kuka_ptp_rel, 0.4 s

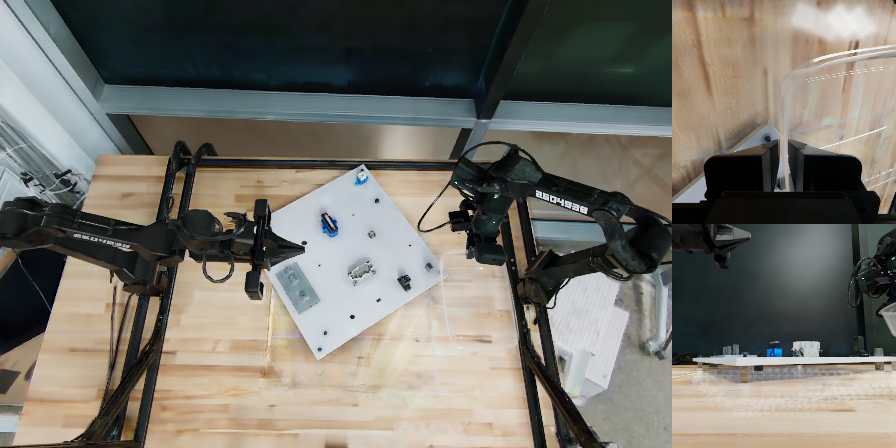R joints -42 76 50 -74 -23 -43, 166 -60 123, 14 39 -91, -1 92 39, 6. Camera 470 308 1050, 1 -43 -90, -100 -2 1

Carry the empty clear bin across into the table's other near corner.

PTP_REL {A1 11.62, A2 -8.61, A3 -7.78, A4 4.45, A5 -1.39, A6 12.59}
GRIP(0.0)
